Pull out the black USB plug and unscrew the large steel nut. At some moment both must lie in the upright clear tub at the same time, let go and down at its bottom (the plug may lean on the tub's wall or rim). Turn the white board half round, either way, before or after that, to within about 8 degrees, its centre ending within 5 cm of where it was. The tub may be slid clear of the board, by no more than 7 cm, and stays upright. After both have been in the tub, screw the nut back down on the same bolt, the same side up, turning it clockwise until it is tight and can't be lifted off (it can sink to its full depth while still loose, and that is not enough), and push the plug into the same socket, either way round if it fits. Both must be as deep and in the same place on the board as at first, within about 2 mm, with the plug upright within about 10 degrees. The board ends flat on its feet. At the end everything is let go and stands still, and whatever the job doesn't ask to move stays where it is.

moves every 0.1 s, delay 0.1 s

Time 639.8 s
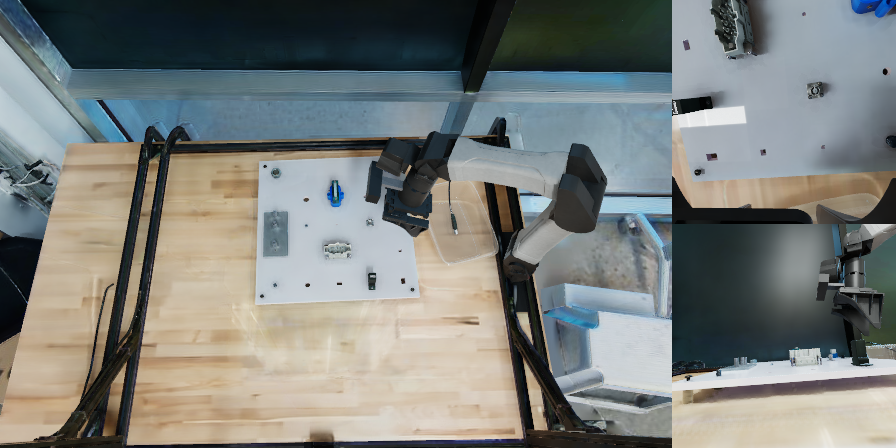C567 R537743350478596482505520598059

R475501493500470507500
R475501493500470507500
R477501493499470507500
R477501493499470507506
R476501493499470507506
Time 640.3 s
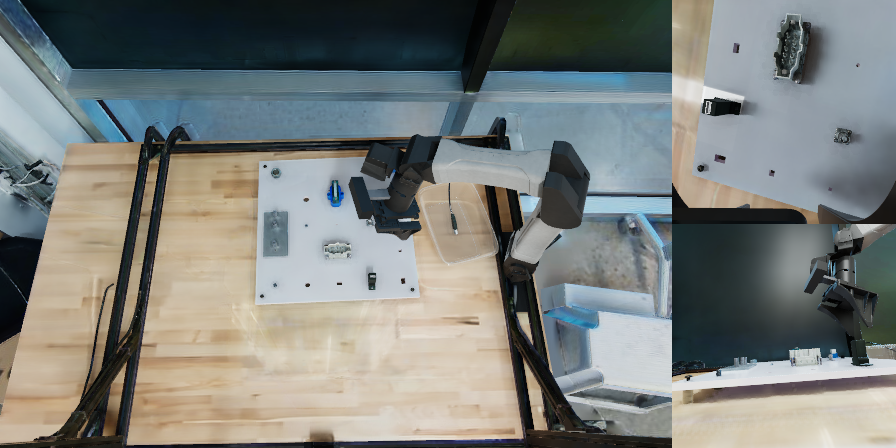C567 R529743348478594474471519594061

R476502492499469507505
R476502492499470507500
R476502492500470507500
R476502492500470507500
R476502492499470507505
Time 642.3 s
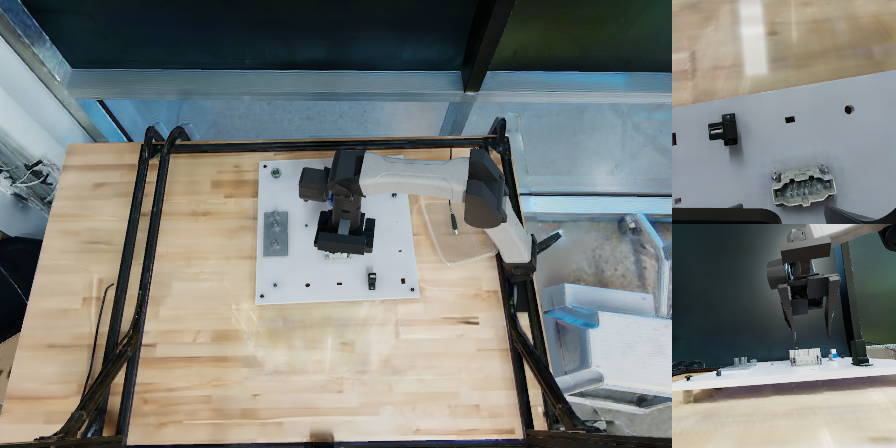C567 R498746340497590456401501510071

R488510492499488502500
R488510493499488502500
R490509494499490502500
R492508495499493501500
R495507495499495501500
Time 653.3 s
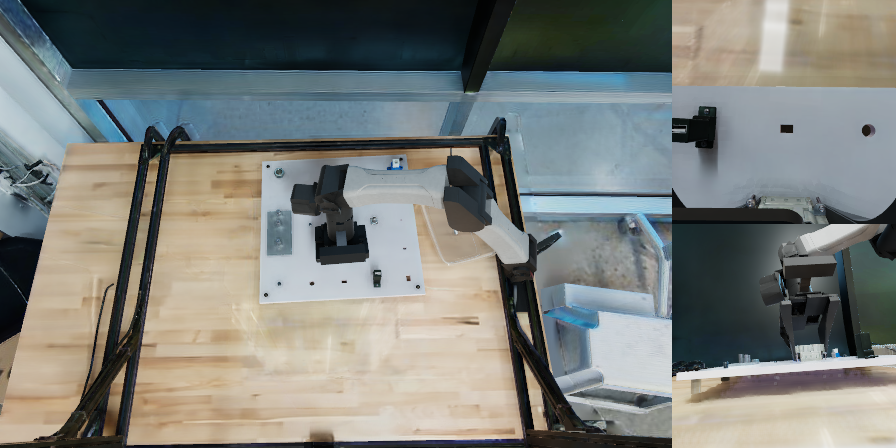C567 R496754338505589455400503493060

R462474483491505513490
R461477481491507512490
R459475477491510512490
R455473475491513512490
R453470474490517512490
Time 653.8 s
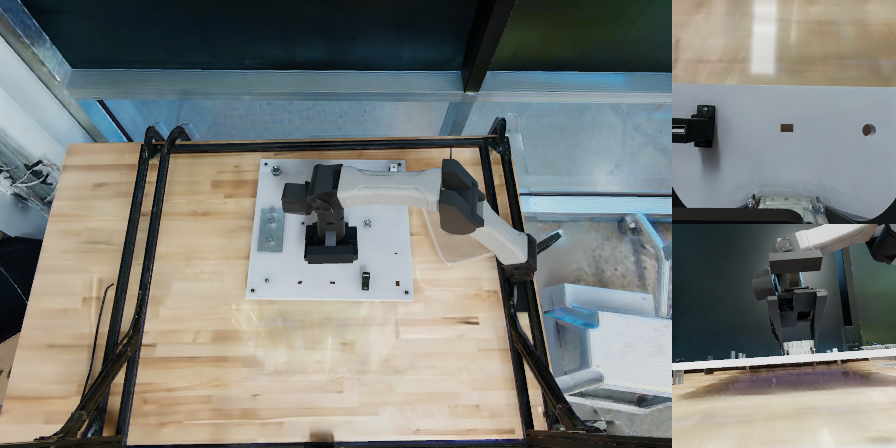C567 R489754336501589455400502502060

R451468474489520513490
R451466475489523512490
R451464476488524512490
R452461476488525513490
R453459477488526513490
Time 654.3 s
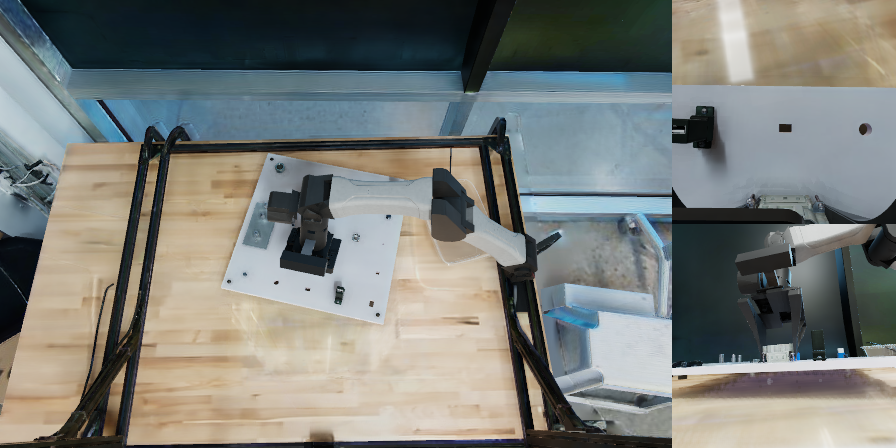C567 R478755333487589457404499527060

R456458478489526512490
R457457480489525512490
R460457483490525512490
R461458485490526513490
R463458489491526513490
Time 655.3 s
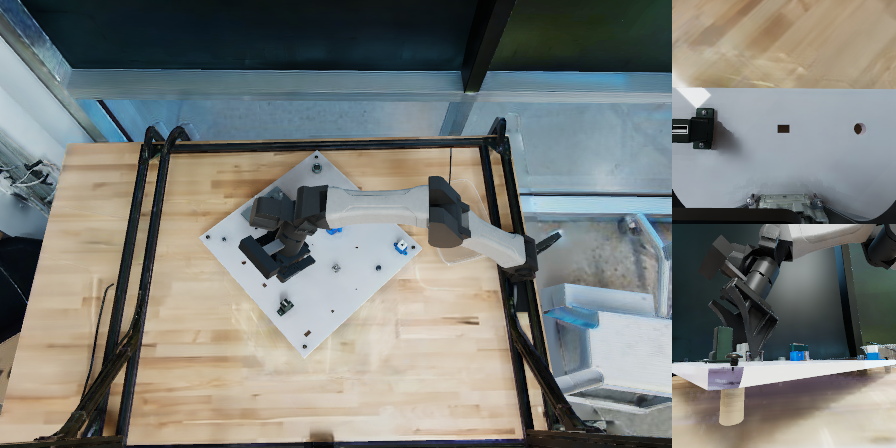C567 R464753331460587470436497577061

R471458507493527512490
R470458510493527513490
R470458512493527514490
R468456514493528515490
R468455514493528516490
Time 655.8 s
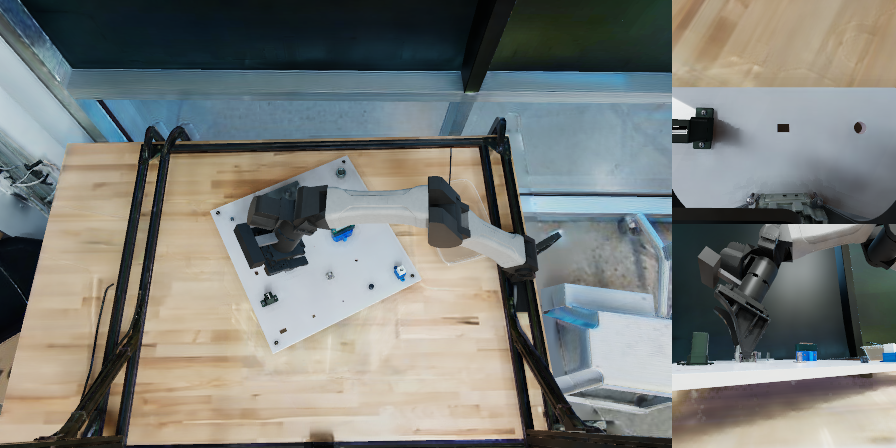C567 R462753335455587483460498592061

R469455517494529516490
R469455519494529516490
R469454520494529516490
R469454520495529517490
R470453521495530517490
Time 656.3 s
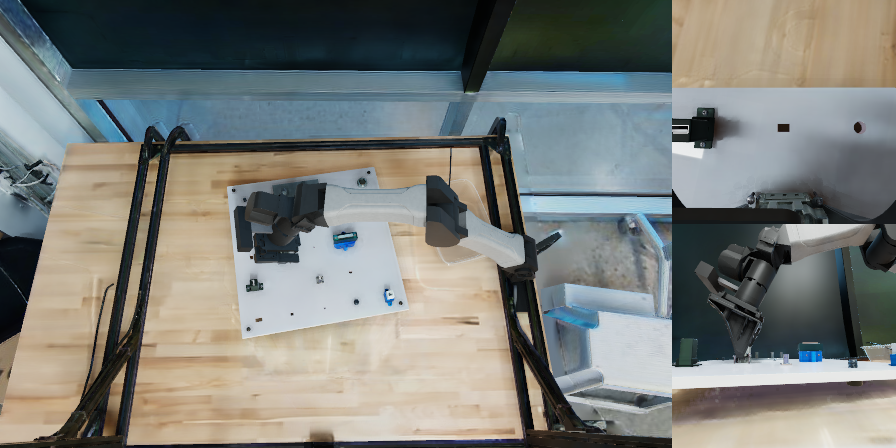C567 R460753341452588496488499599061

R472452522496530518490
R472451523497530518490
R473450524498530519490
R473450525498530519490
R475450525499530519490
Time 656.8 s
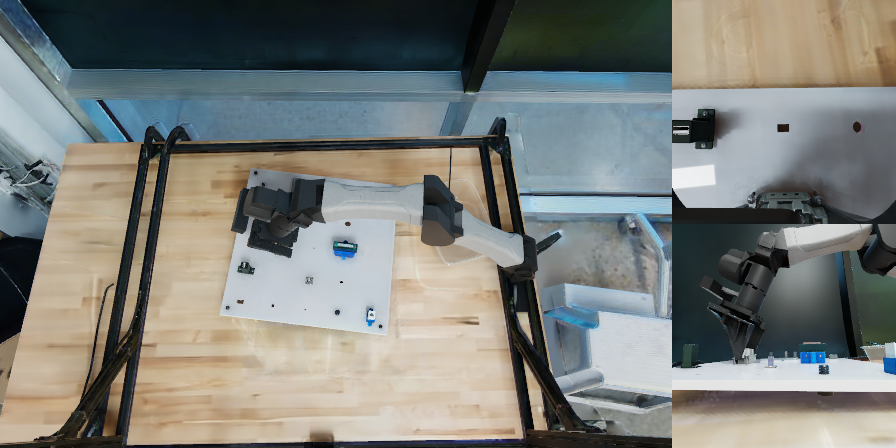C567 R460754346454588509519500598061

R476451526499530519490
R478452526500531519490
R479453526501531519490
R481453526501531518490
R482454526502531518490
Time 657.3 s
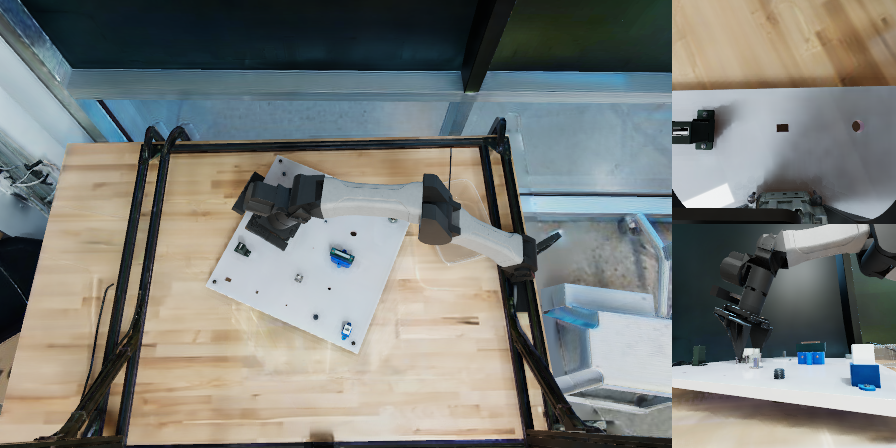C567 R462753351459589522547500588061

R484454527503531519490
R486455529503531519490
R490456529503531518490
R494457530503532518490
R497457531504532517490
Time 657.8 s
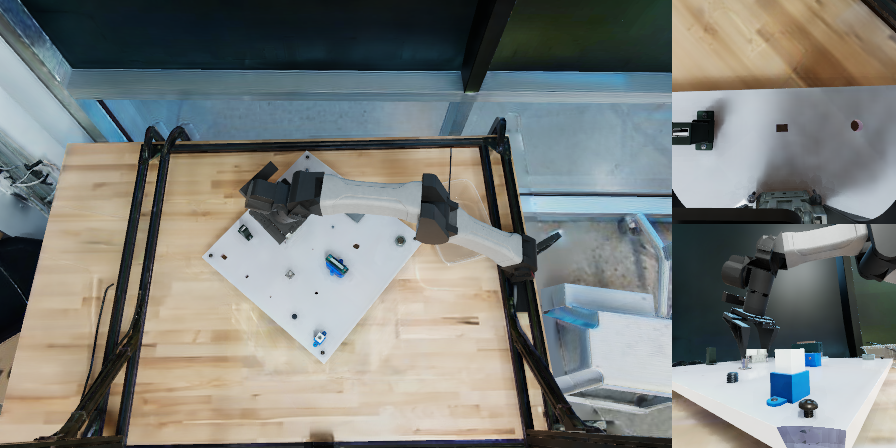C567 R465754355467589533571500571061

R501458531505532517490
R505457532505532517490
R509454533505532517490
R512453538506533516490
R513454542507534516490
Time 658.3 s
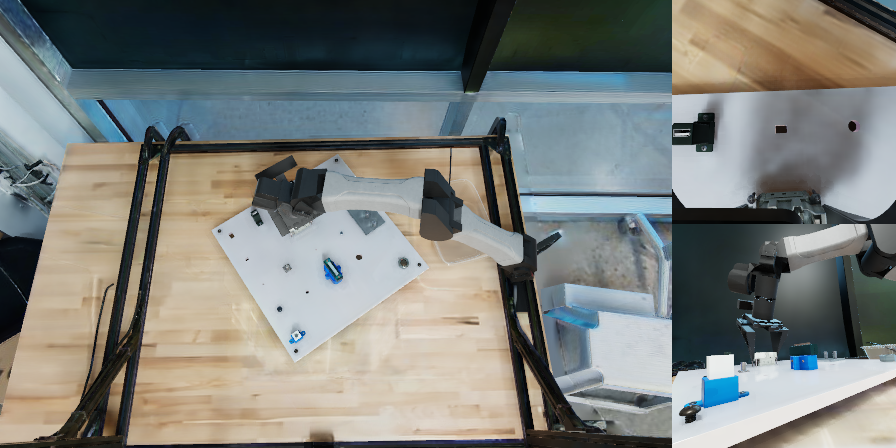C567 R472756360479589541588499548061

R515455545507534516490
R516456546508533515490
R517457545508533515490
R517458543509532514490
R516459539509532514490
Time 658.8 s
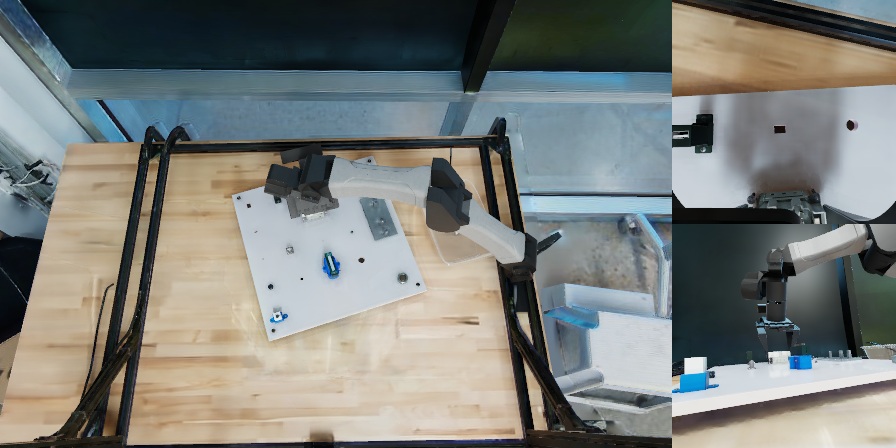C567 R482755368493589546598498518061

R515459536509531513490
R507460530508524513490
R499460526508517514490
R494467520507509512490
R493475515505505510490
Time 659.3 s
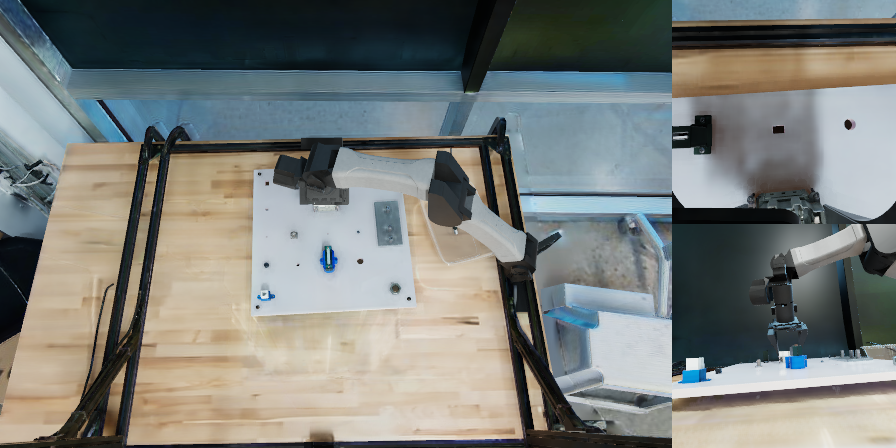C567 R488755372504589546600497498062

R494481511503503509490
R495487509502502507490
R495491507501501506490
R496494506501500505490
R496497505500500504490
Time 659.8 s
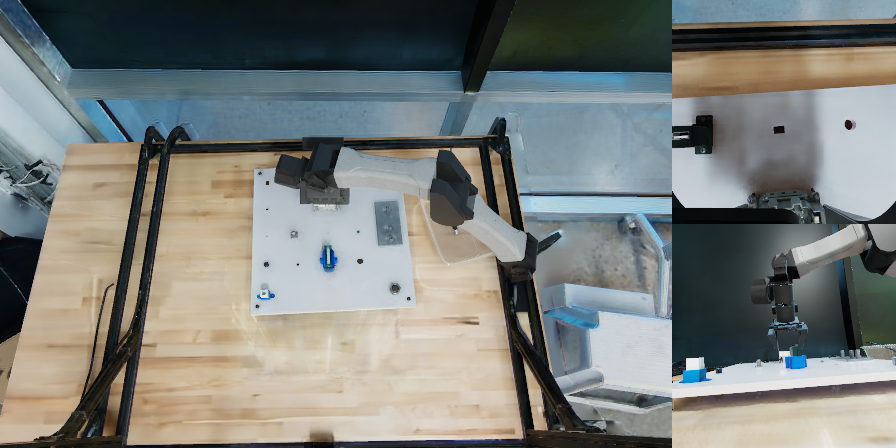C567 R488755372502588547600499498061

R497499504499500503490
R498502503498499503490
R498504502498499502490
R499507501497498501490
R499507501497498501490
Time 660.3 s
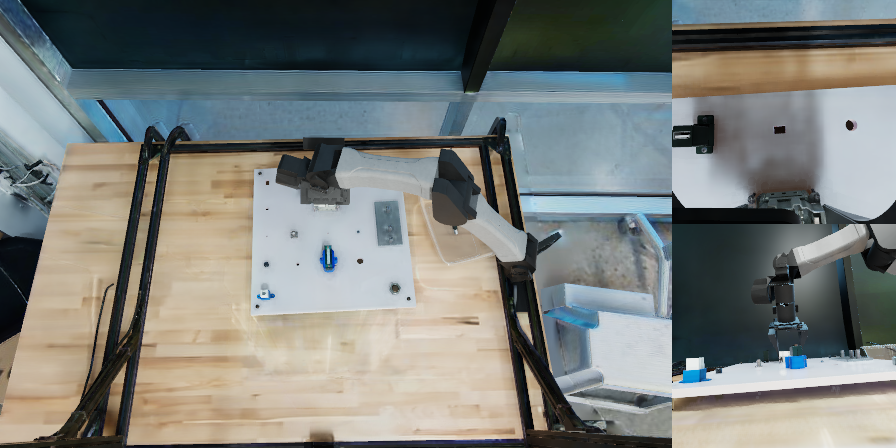C567 R488755373501588547600500498061

R499507501497498501490
R499507501497499500490
R499507501497499500490
R498507501497499500490
R499507501497499500490
R499507501497499500490
R499507501497499500490
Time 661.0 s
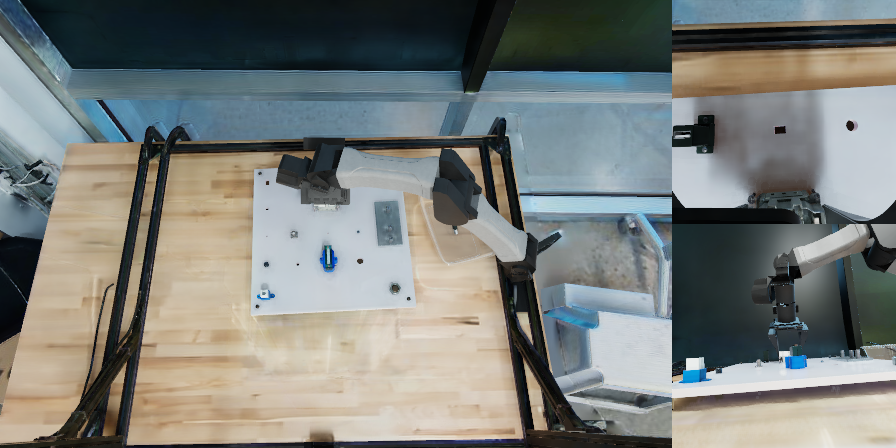C567 R488755373500589546600500499061

R499506501
R499506501
R499506501
R499506500
R499506500
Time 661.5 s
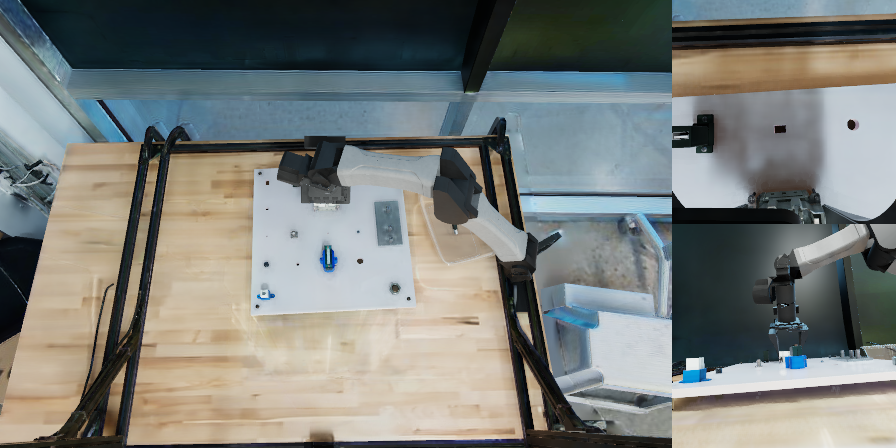C567 R488755373500590544600501499061

R499506501
R499506501
R499506500
R499506501
R500502500500499499514
R501498500
R501496500500499499512
R501494499
R503481493500500500500
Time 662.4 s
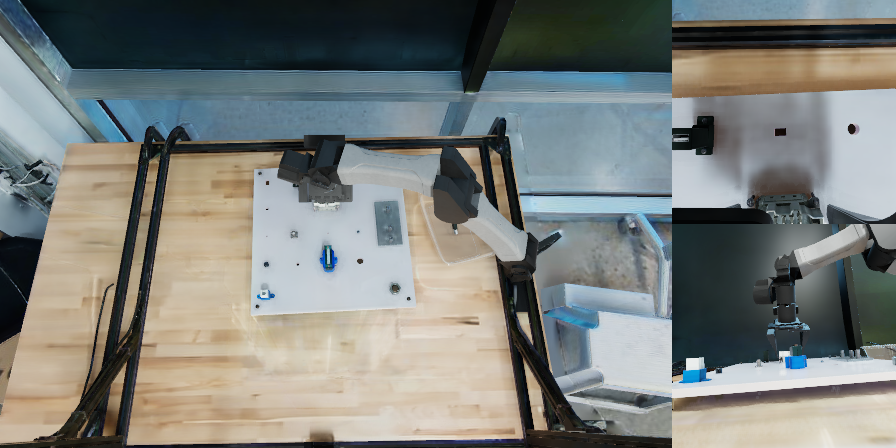C567 R488755373500590544600500501074

R505469487499499500500
R509467477497496502500
R516469468496493501500
R523473461494492500500
R529477454493489498493
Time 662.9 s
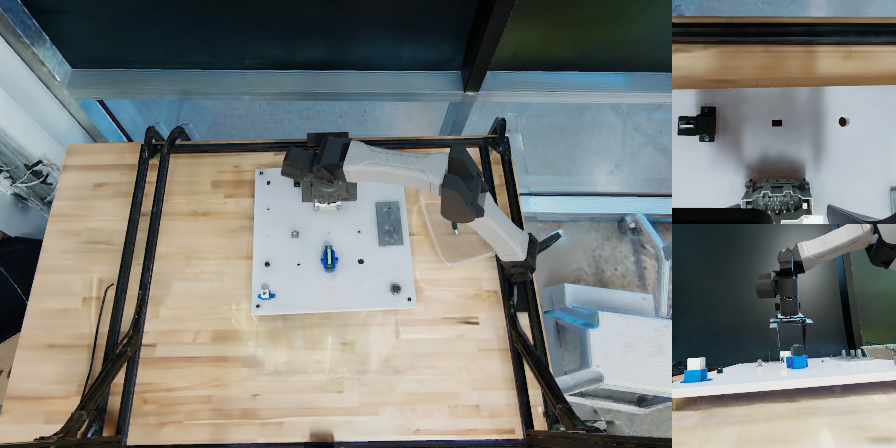C567 R493749368500592540600498505073

R527483452492488498494
R525488452491488499500
R515491464493492500500
R516492464493492500491
R519493462492491499491
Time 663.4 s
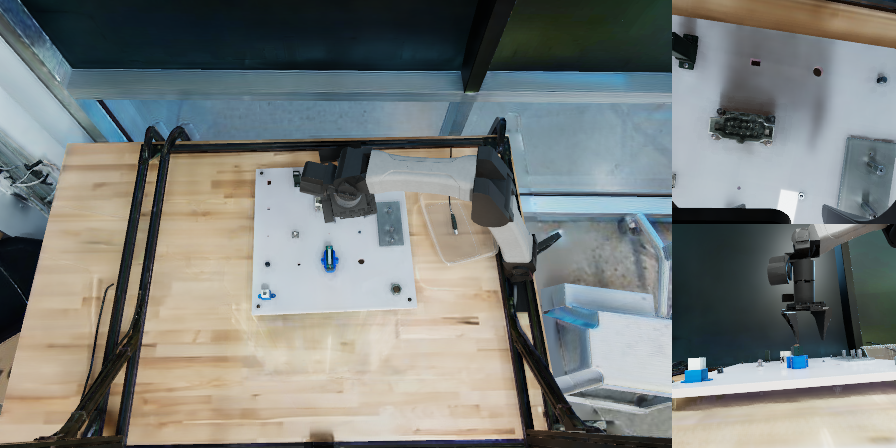C567 R502746355497595531598497519061

R525493455491489498500
R517492464493491500500
R517492464493491500489
R520493462492490499489
R526494456490489498500
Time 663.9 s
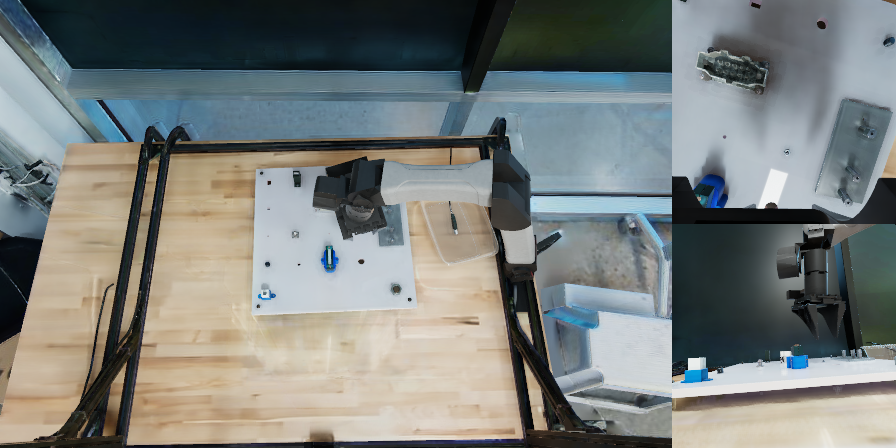C567 R511746343497598521595495532045

R518494465492492499500
R518496465492492500490
R521498463492491499490
R526500459492489498500
R519498466493492499500
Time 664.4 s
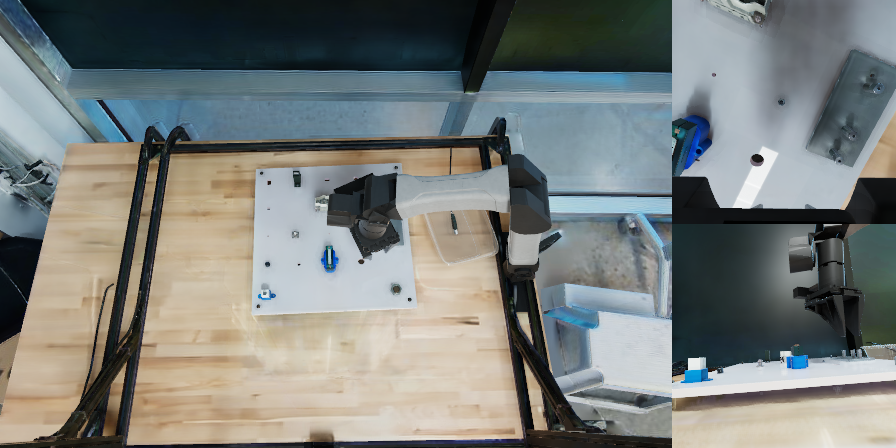C567 R519747331498599511589497545039

R515499472494494499500
R513501476495495499500
R514503476496495499500
R513502478496496499500
R512500481497497499500
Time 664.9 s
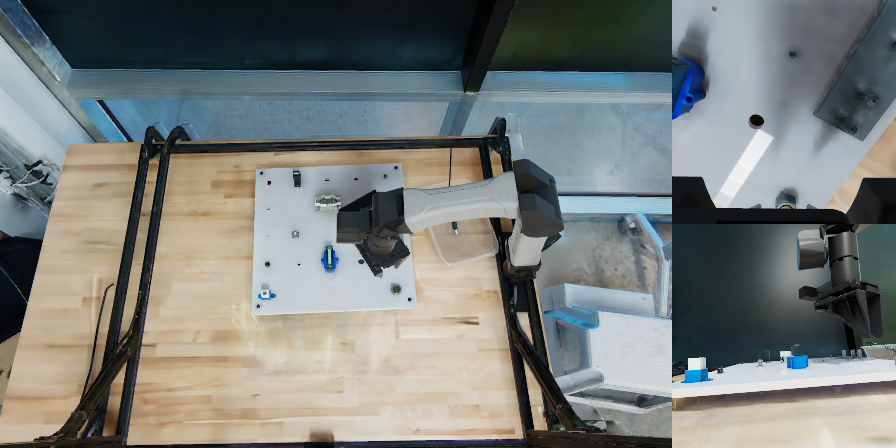C567 R524749323499600504585499553039

R510498484497498500500
R509498485498498500500
R508498485498498500500
R508499485
R509499486498498500500
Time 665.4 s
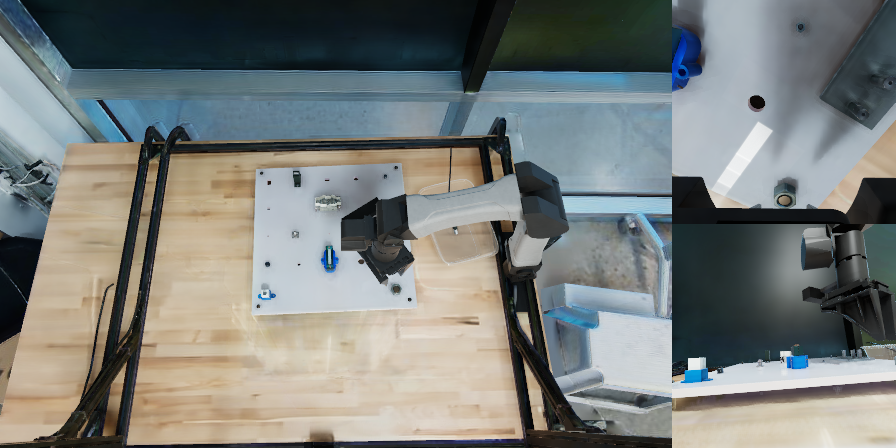C567 R526751320499600501583500556039

R508497488
R506496491
R504495492
R504496493
R504496493
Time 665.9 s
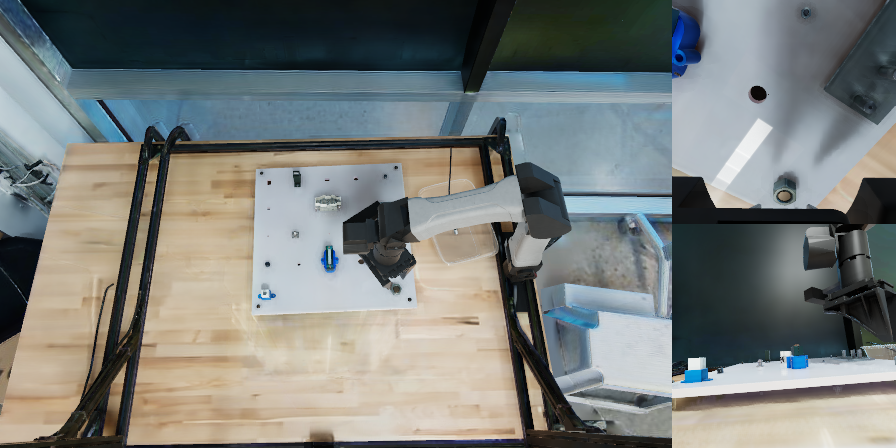C567 R527751319499600499582501557039

R504496493
R503496494
R503498497
R502499498
hold
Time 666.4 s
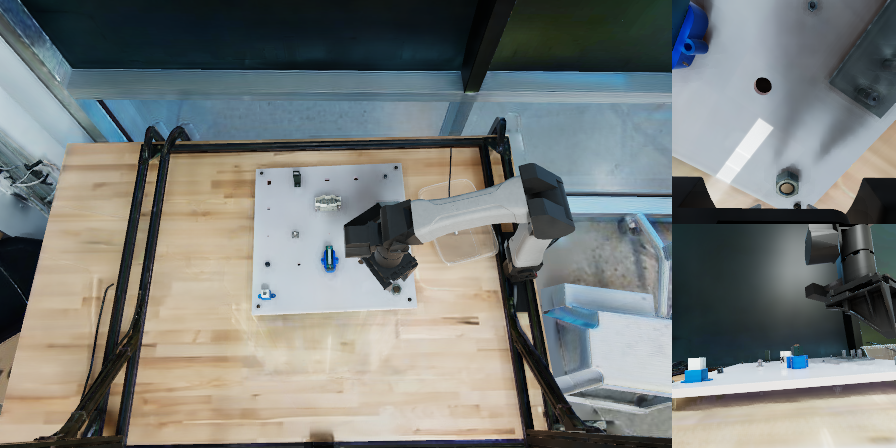C567 R527750317499600499582502558039

hold
hold
hold
hold
R503507500
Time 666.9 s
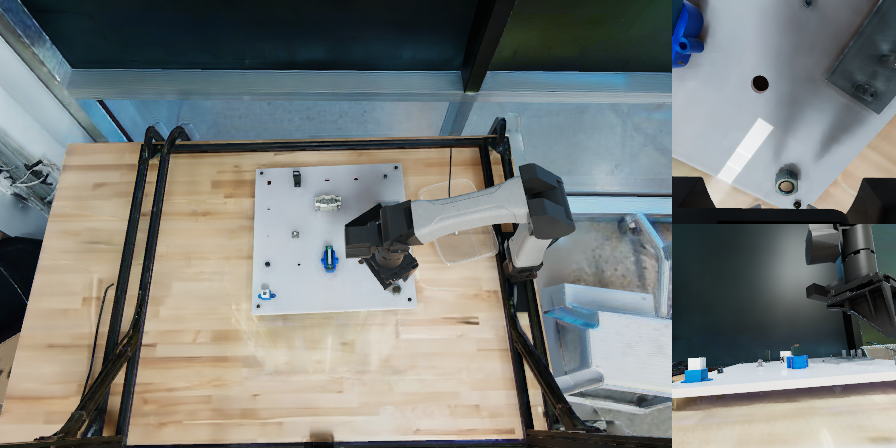C567 R527750317499600499582501557039

R505512498500501499500
R505512498
R502511499
R500511499
R500512499
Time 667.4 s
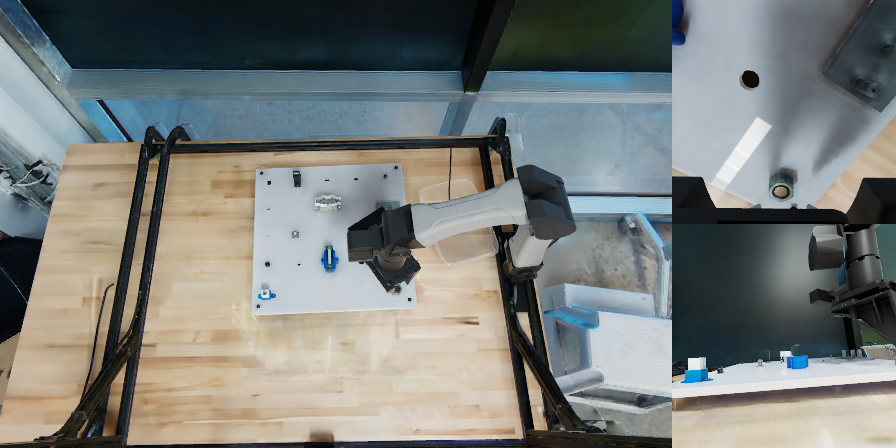C567 R529754316500600499583500556039

R500509499
R499509500
R499510500
R499512500
R499512500
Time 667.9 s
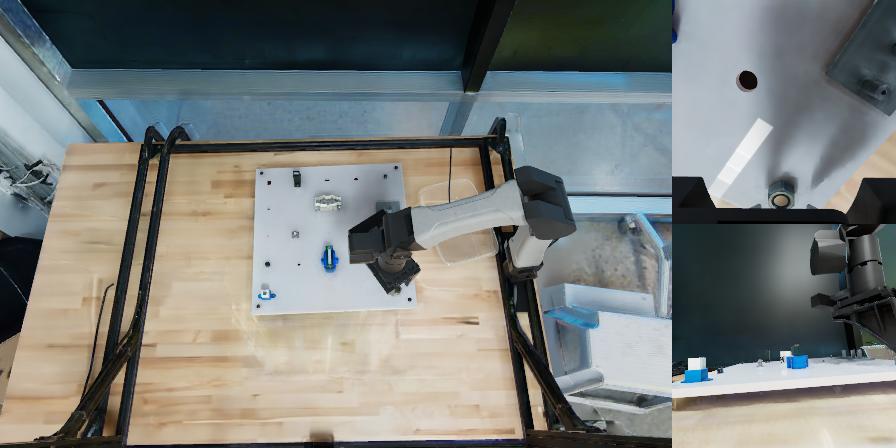C567 R529756316499600499583501556039

R499510500
R500509500
R500508500
R501508500
R500508500
R500508500
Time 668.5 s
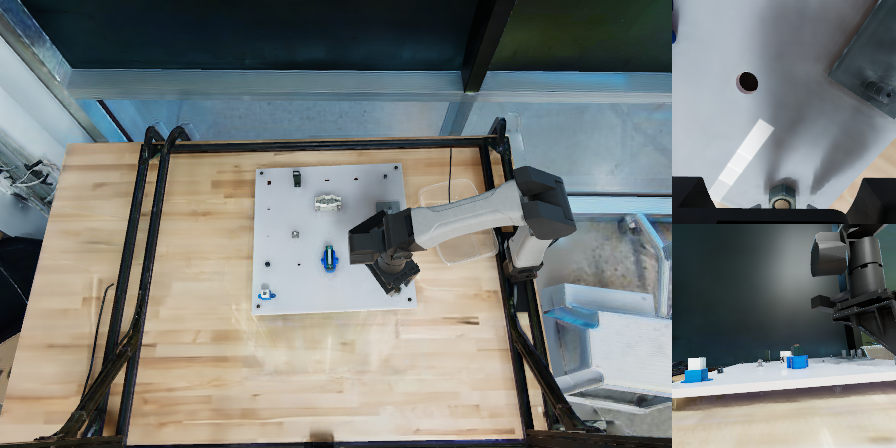C567 R529757316498600499583502556039

R501507500
R501506500
R500503500
hold
hold
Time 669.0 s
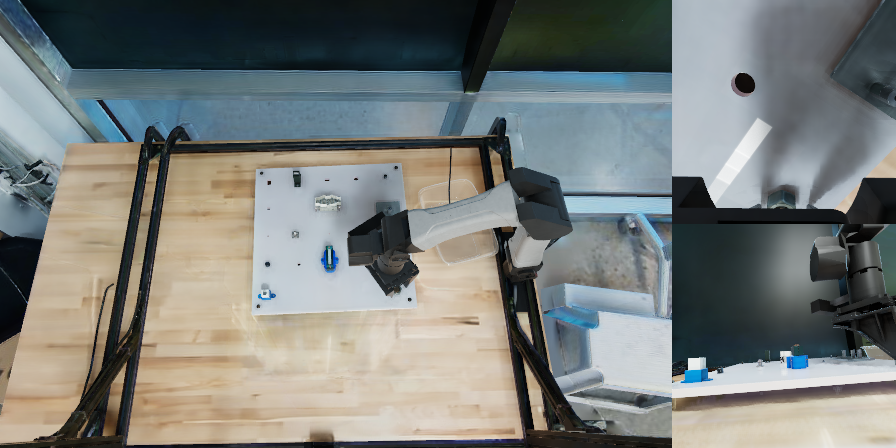C567 R529759316500600499583500556039

hold
hold
R500500500500500500461
R500500500500500501461
R500500501501500500476
R502500501501500500480
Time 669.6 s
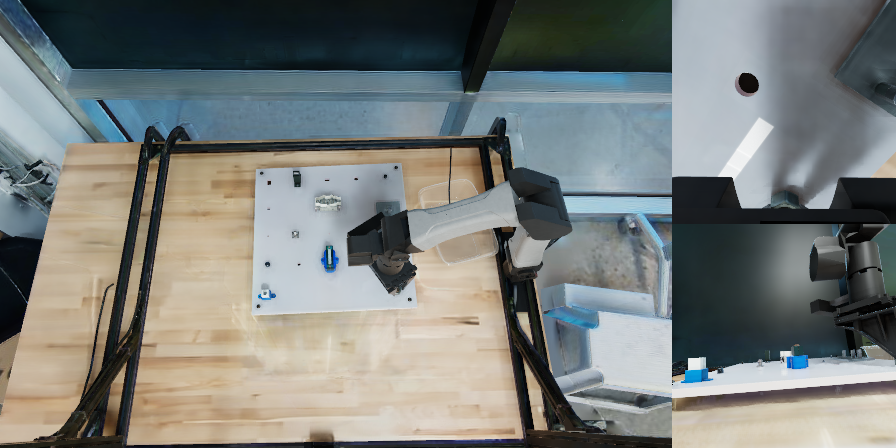C567 R529759316499600499583501556021

R501500502501500500480
R502500501501500500480
R502500501
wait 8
R501500501500482499490
R501500501501464499490
R500500501501448500490
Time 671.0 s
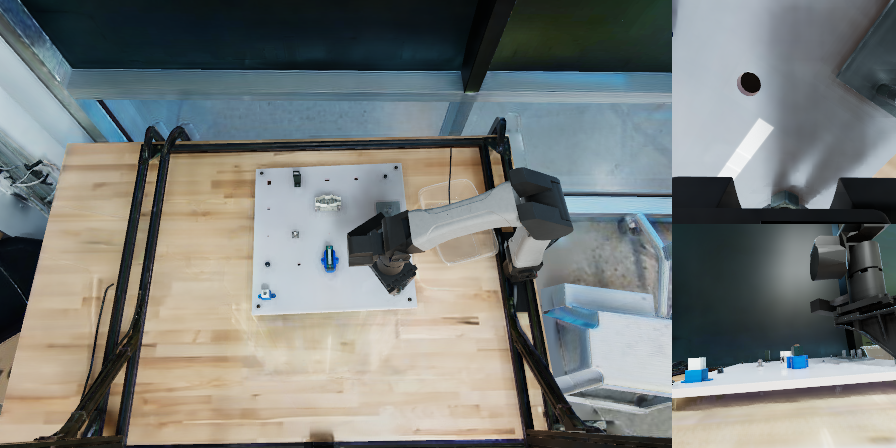C567 R529759316498600500578502563021

R499499500501439499490
R498500501500435498490
R498500501500434498490
R497500500499434498490
R497500500499434498490
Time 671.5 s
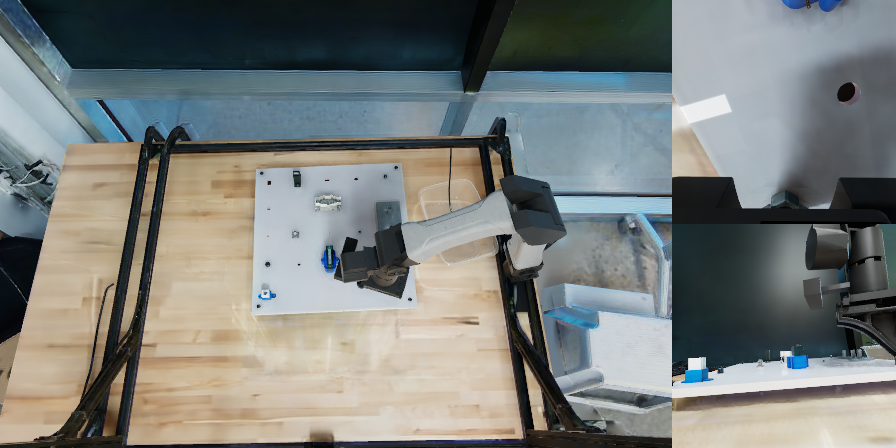C567 R529759317498600502514498599021

R497499499498453498490
R497499499497471497490
R497497498497485497490
R496494498497492498490
R496491497498495498490
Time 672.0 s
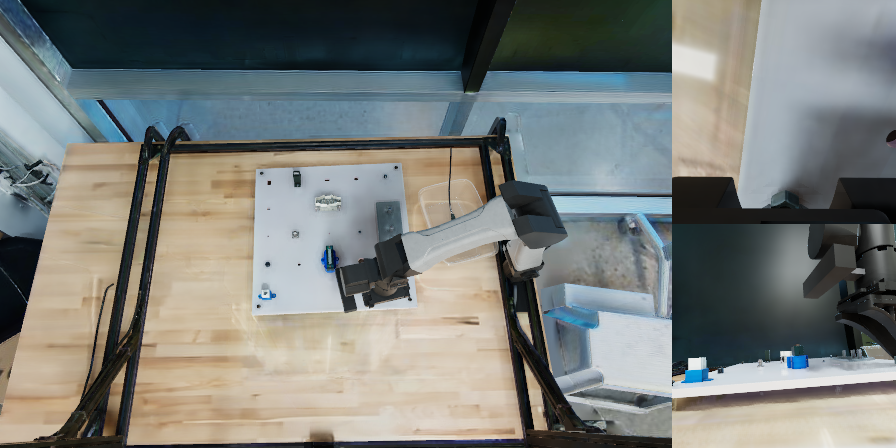C567 R529759317498600502476498597021

R496489497498497498490
R496487497498498499490
R496485497498498499490
R496488497498498500490
R492491497497498501490
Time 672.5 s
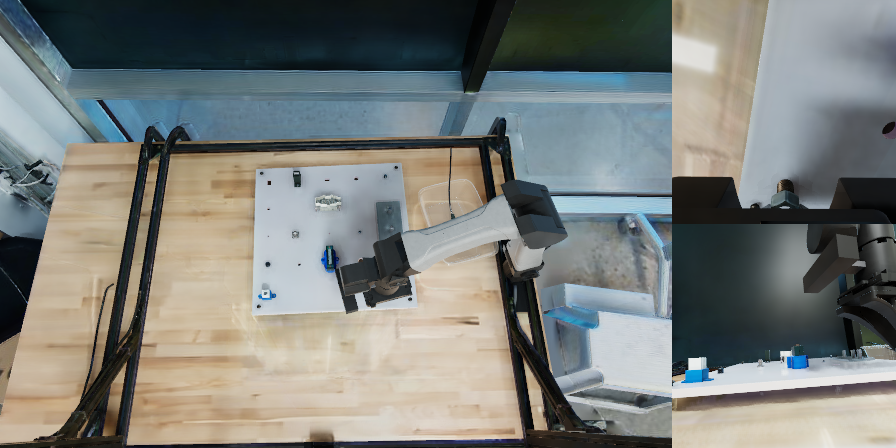C567 R532755317504600503474498597021

R487493496497498504490
R486493496497498504490
R487493496497498504490
R487493496497498504490
R488493496497499503490
R491495496497499502490
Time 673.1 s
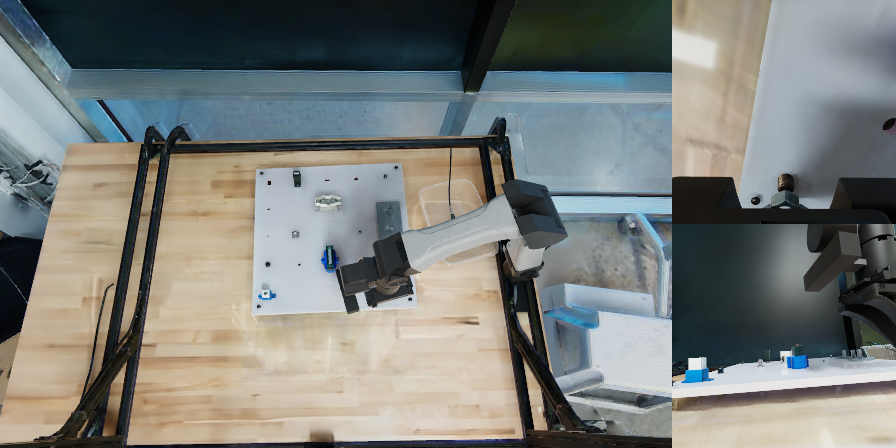C567 R530754317501600502473499596021

R495498498
hold
hold
hold
hold
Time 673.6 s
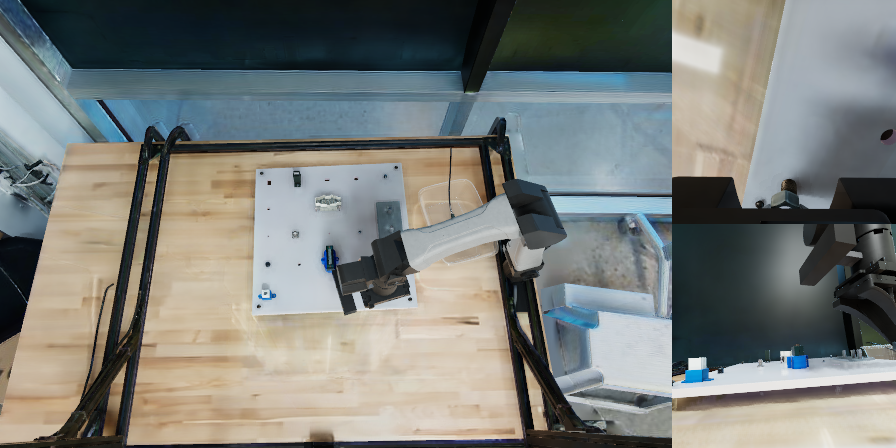C567 R528753316500600499472501596021

hold
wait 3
R503487501500502500490
R505473502500503500490
R510475507500510501490
R512482511500517504490
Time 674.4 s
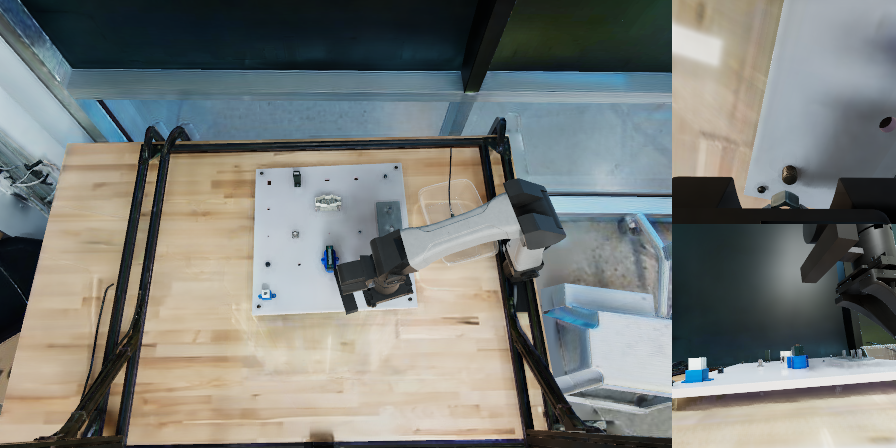C567 R530749316504600500473501596021

R520488516500524504490
R528493518500527502490
R533498518500528500490
R532501517500528500490
R531501516500528501490
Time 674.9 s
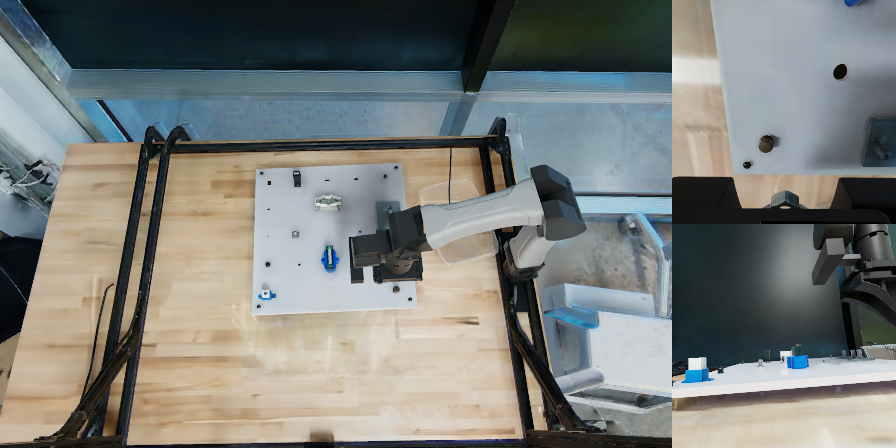C567 R539746324502600500503500600021

R530501516500528502490
R530501516500528502490
R530501516501528501490
R529502515501528501490
R530503515500528500490
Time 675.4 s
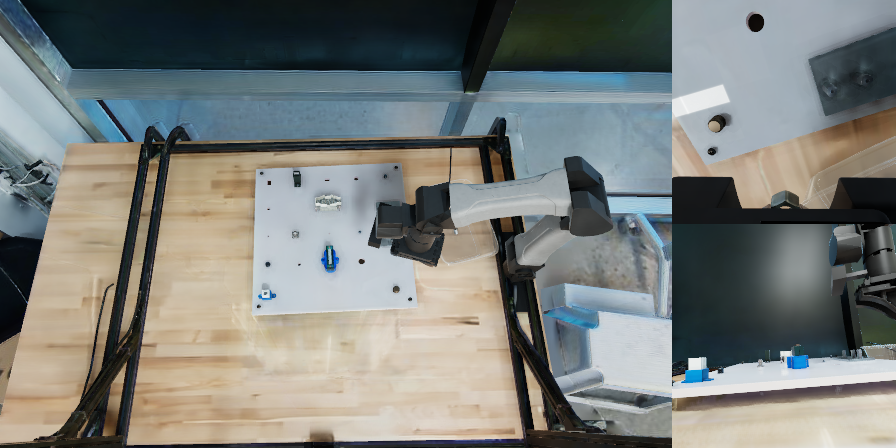C567 R549745331500600499536501593021

R531503516500528500490
R532503516500528500490
R532504514500528499490
R532504514500527499490
R531505513500527499490
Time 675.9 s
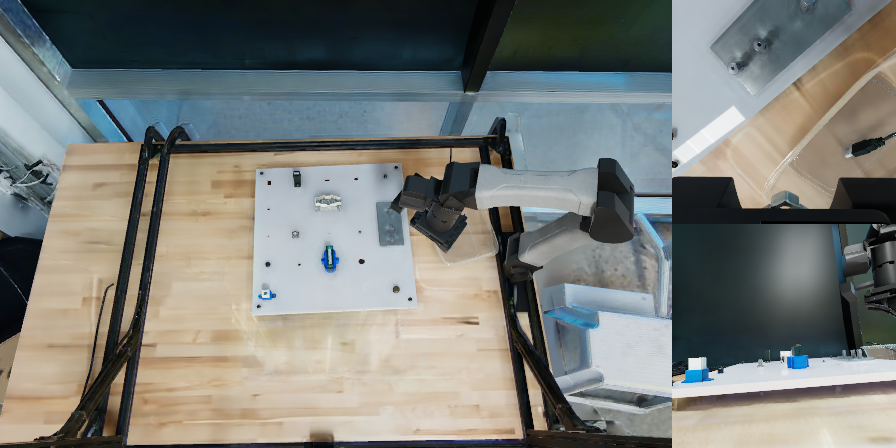C567 R559745339499600500567501575021

R531505513500526499490
R530508512500525499490
R528511511500523499490
R522524506500517499490
R516533502500511499490
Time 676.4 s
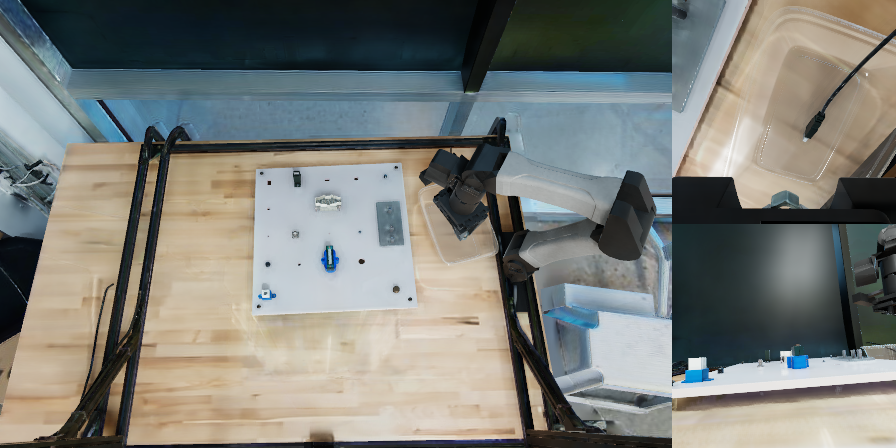C567 R568747345498600501586501550021

R512529498499506498490
R510526496499504498490
R507525497499503498490
R508526496499503498490
R509524495499503497490
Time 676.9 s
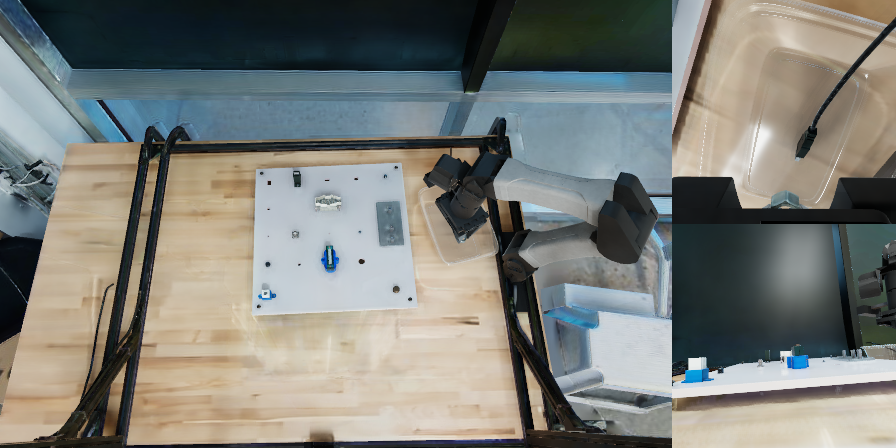C567 R569757346497600501588502548021

R509521495499503497490
R509516495499503497490
R509514495499503498490
R508514495499503498490
R508515495499503498490
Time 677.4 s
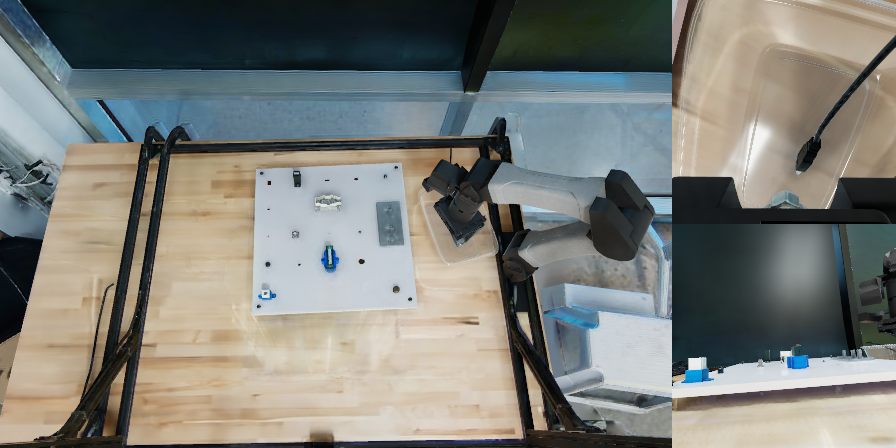C567 R569761346497600501588502547021

R508516495499503498490
R508515495499502498490
R509512495499502497490
R509509495499502497490
R509508495499502498490
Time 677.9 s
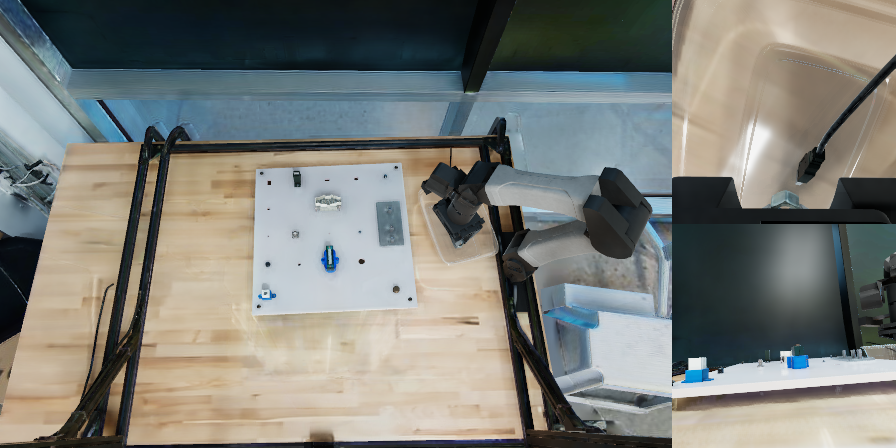C567 R569764346498600501588502547021

R508507495499502498490
R508507495499502498490
R508507495499502498490
R506506497
R503503499
hold
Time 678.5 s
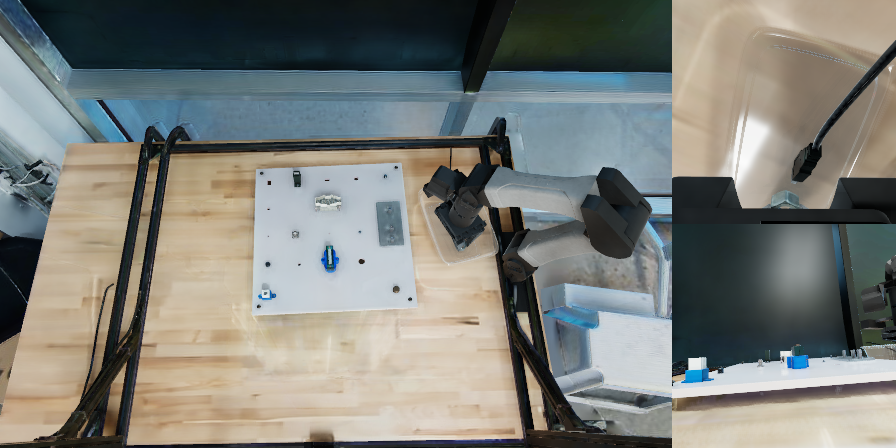C567 R571765345499600500589501546021

hold
R501501500501501500516
R501501500501501500516
R501500500500500500515
hold
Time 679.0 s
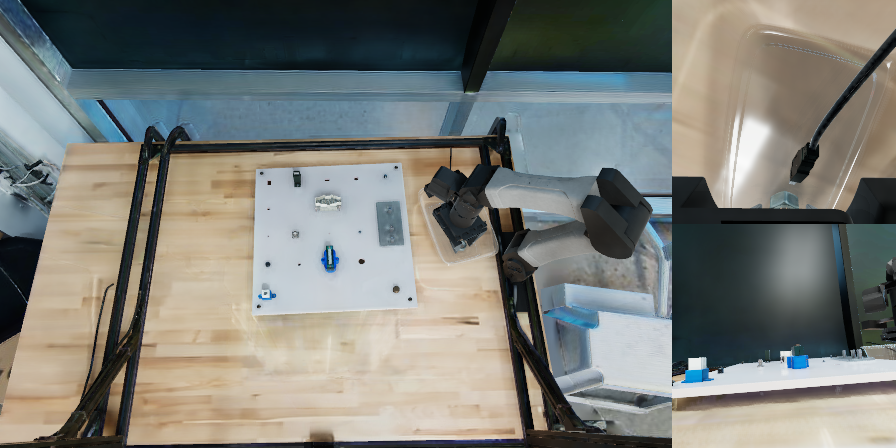C567 R571766345500600500589500545037

R499498501
R499498501
R499494501
R499490501
R498484502
R494479504
R491482507503500503500
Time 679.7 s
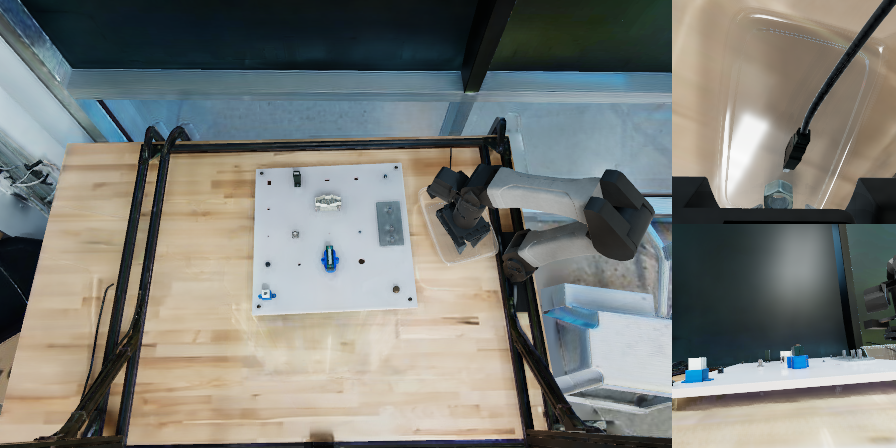C567 R573763343502600498589499545036

R490488507503500504500
R493493505502499503500
R494494504
R494494504
R494494504
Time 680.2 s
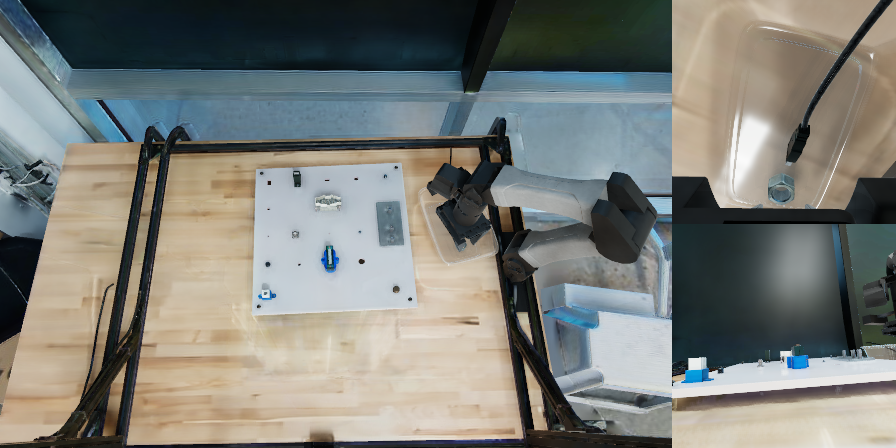C567 R572761344500600499589500545036

R495495504
R496497502
R498498501
hold
hold
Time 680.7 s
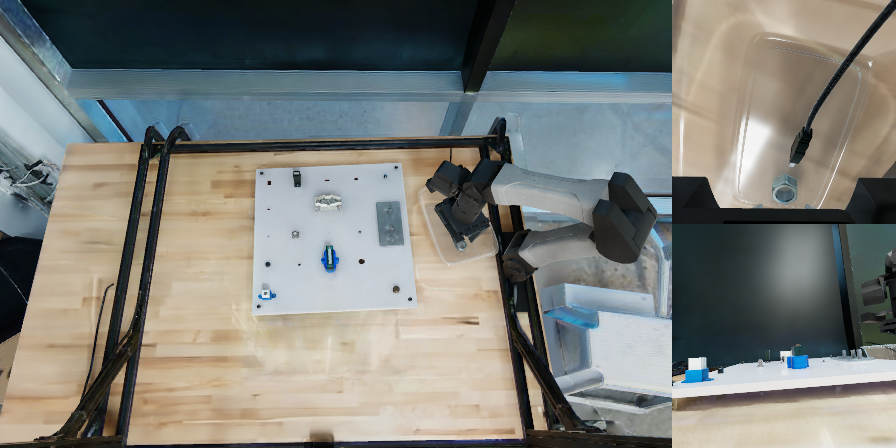C567 R571760345499600501589501545036

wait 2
R501505500
R500508500
R501511499
R503510497
R507513495498501497500
